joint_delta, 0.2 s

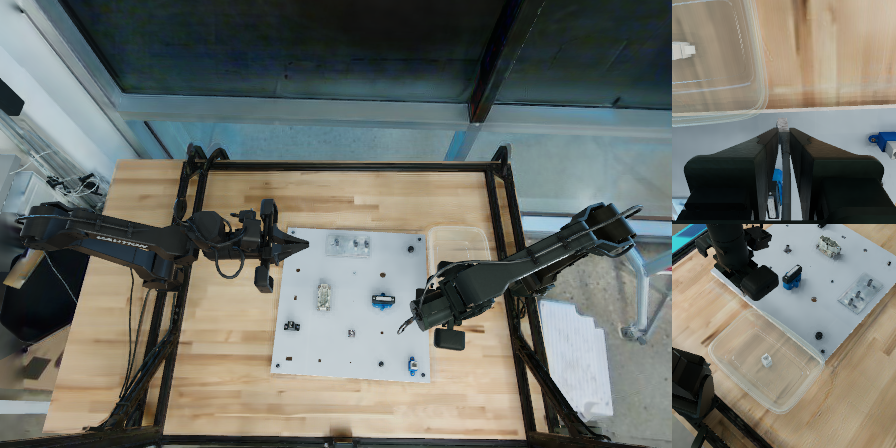R joints 23 86 61 -65 4 30, 228 86 114, 1 -6 -100, 11 99 -6, 9. Camera 467 290 1047, 1 -41 -91, -100 -2 -1

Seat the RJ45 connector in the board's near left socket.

R546551550499510538491
